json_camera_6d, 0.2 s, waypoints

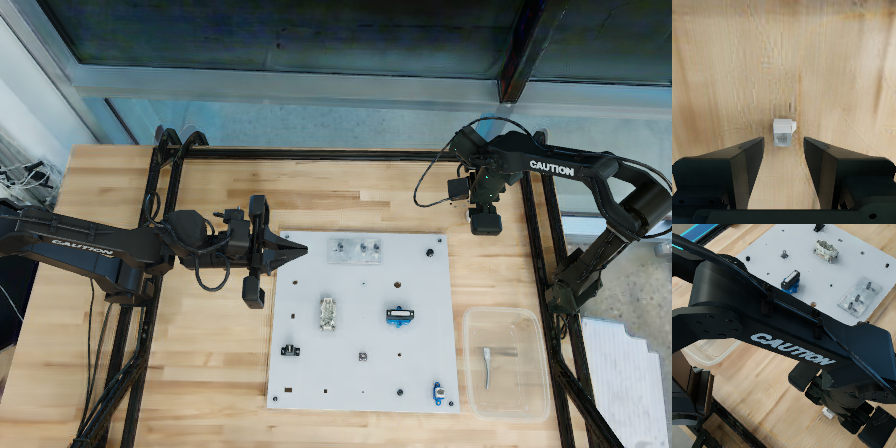R 321 -35 1121, 0 42 91, -2 91 -42, 36. Camera 1052, 0 -41 -91
{"arm": {"position": [0.321, -0.035, 1.121], "rotation": [1.000, 0.015, -0.012, -0.019, 0.910, -0.415], "gripper": 0.036}}

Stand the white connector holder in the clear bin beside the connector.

{"arm": {"position": [0.322, -0.031, 1.128], "rotation": [1.000, 0.015, -0.011, -0.018, 0.909, -0.417], "gripper": 0.036}}
